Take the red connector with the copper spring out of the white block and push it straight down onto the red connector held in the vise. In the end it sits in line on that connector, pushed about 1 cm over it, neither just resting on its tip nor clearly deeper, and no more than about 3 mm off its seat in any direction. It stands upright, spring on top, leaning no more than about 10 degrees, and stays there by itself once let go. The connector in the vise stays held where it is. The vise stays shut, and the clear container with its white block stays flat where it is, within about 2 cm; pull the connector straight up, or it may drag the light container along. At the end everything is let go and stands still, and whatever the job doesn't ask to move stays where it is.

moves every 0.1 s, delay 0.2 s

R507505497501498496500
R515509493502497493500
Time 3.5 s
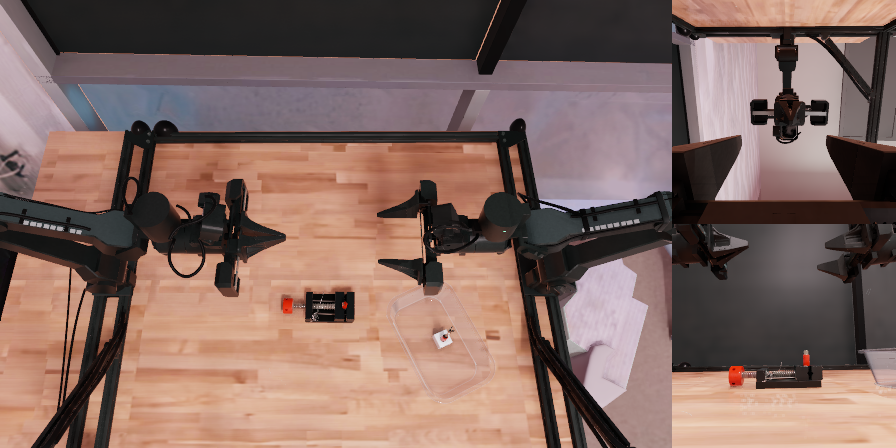C566 R524696329401512500500500400080

R526516488504494487492
R534522484505492483492
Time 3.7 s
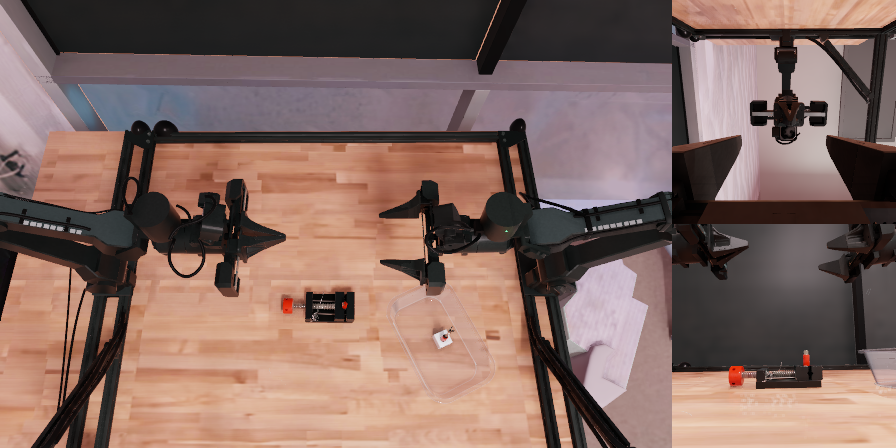C566 R527697328401517498502500400080

R541526482505491479489
R544529479505490477493
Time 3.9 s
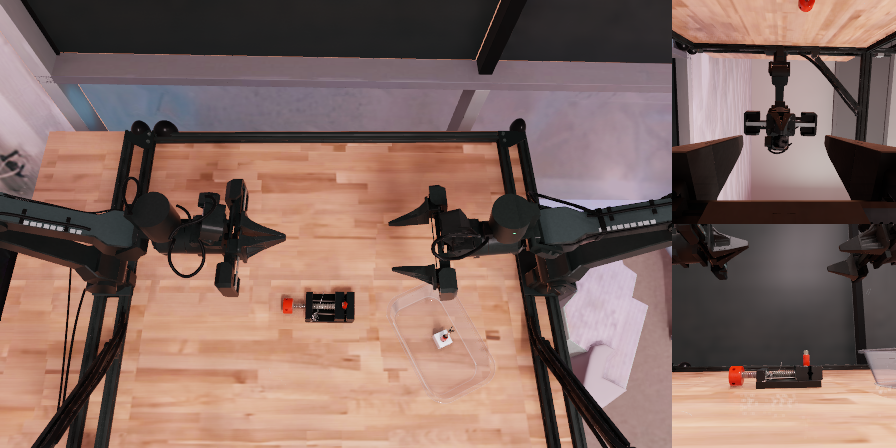C566 R534701325404528494507503400073

R545530479506489477490
R545532479506489477493
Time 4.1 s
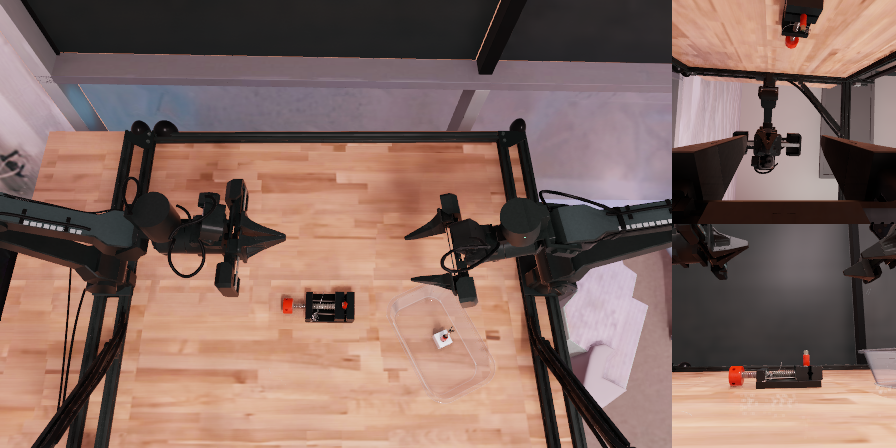C566 R543706321410543489515505401067

R544533479507489477489
R543535479507489477493
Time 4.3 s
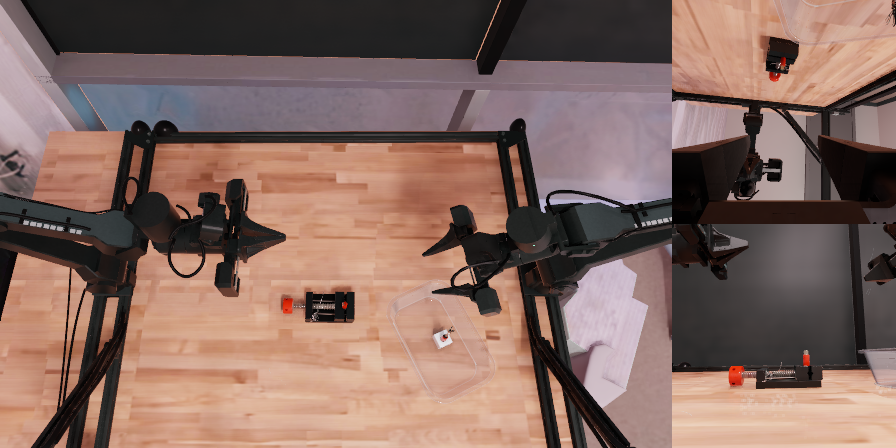C566 R552712317419557483524506403061

R538538480506490477490
R535541479506490477493
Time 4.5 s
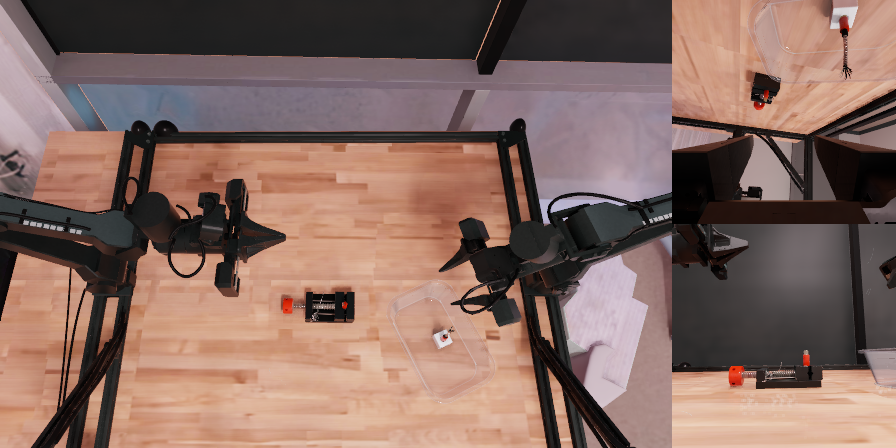C566 R561719313431570481533506406054

R524542482506491479491
R514541485505492481494
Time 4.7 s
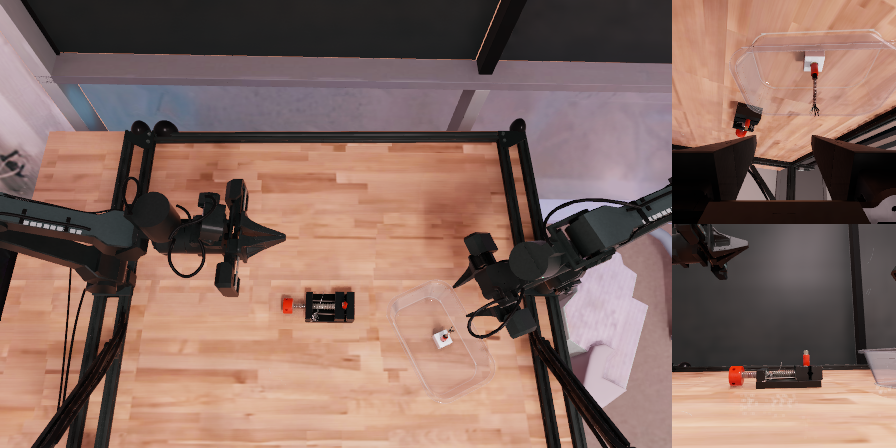C566 R568727308444580479540504408049

R504532490504494486494
R499523493502495490500
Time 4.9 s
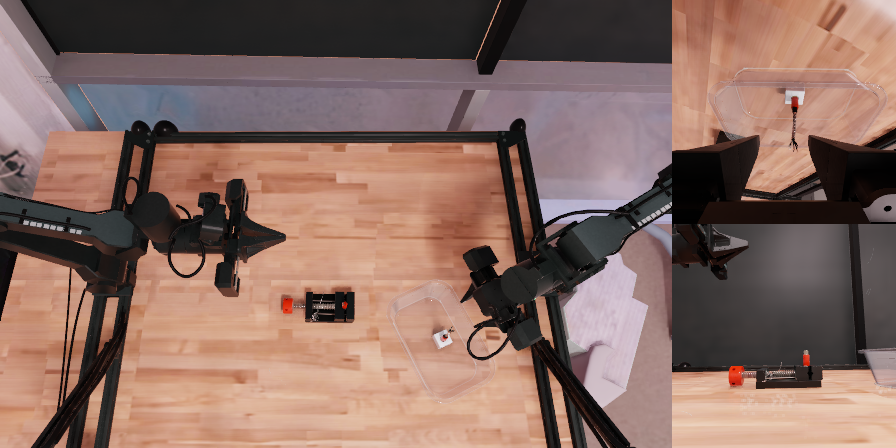C566 R571735306457588481544502410043

R498512497501497495500
R499504499
